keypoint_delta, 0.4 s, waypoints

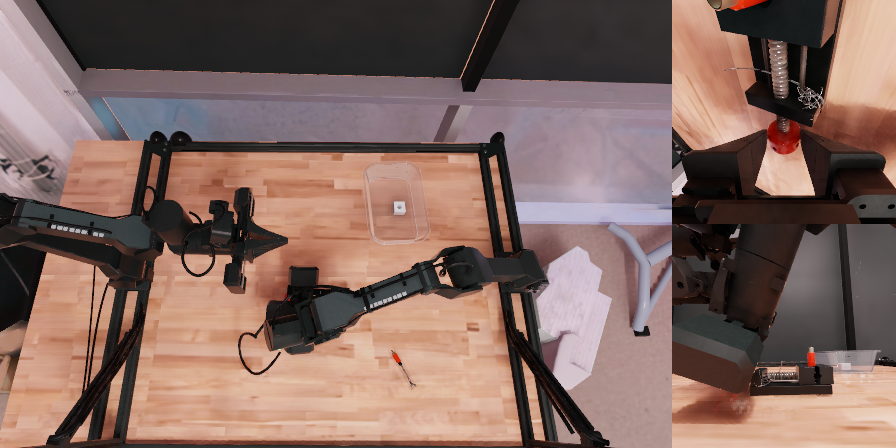R -55 1012 244, -36 81 45, -5 47 -88, 32. Camera 1037, 4 92 40, 100 -4 0

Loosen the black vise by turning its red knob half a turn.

R501488538497545414499505443
